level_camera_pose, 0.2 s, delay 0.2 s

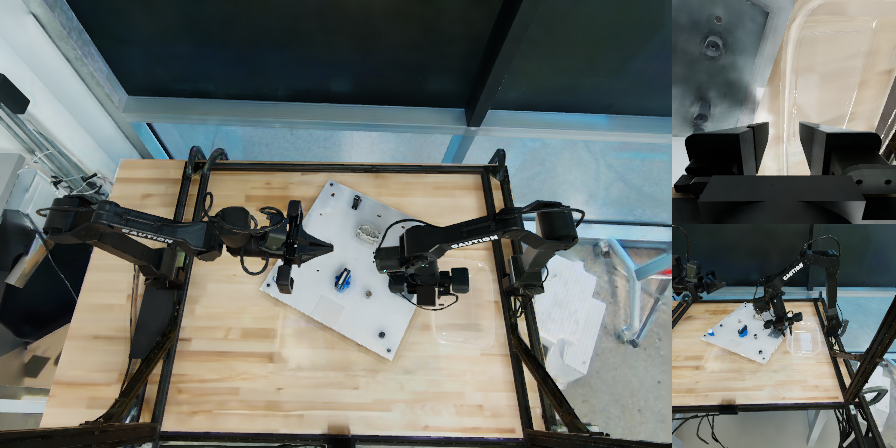R 244 967 261, 29 92 -27, 94 -32 -10, 29. Camera 1023, 0 90 43, 100 0 0
R561742315529592473594468490029

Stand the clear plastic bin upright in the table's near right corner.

R562745315529592473594468490000
